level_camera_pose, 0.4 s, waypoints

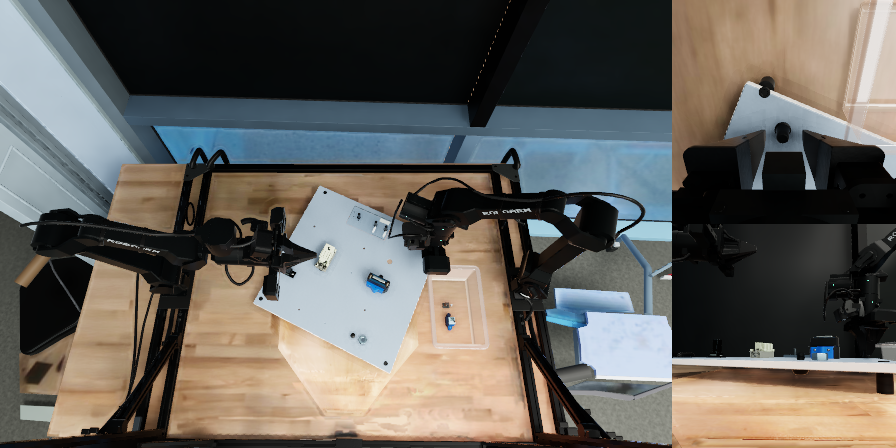R 232 1005 394, -7 100 0, -2 0 -100, 35. Camera 1056, -1 91 42, 100 1 0
R558751349493600500498500400035

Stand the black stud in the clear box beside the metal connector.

R558752349493600500498500400000
